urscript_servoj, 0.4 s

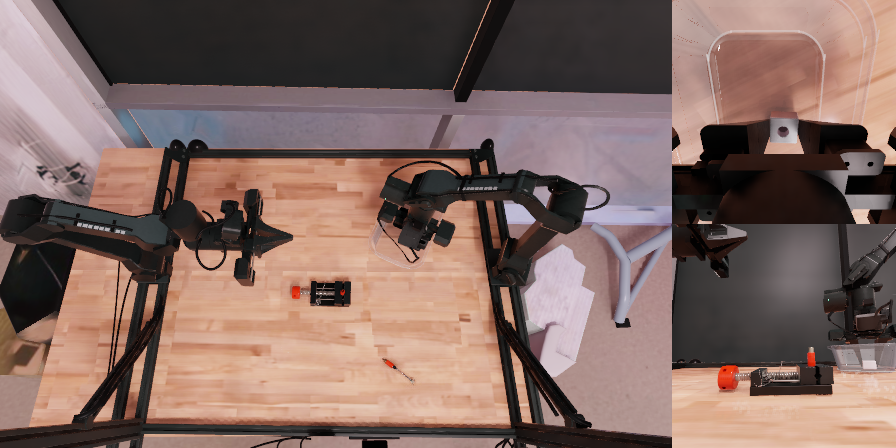R joints -25 94 54 -50 0 -89, 239 -112 28, -1 0 -100, -90 43 1, 29. Camera 468 303 1025, -3 -40 -92, -100 0 3
servoj([-0.4321, 1.6465, 0.9432, -0.8752, -0.0003, -1.5616])
rq_move(162)

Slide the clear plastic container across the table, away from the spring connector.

servoj([-0.4720, 1.6667, 0.9643, -0.8737, 0.0080, -1.6001])
rq_move(222)
